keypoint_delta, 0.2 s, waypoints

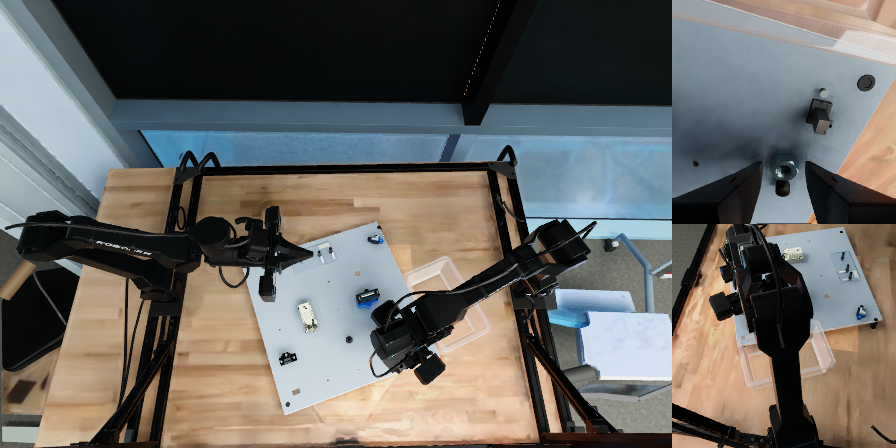R 145 999 170, -16 98 -11, 59 1 -81, 31. Camera 1047, 0 90 44, 100 0 0

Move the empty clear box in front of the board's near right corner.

R510477502498499499497499499
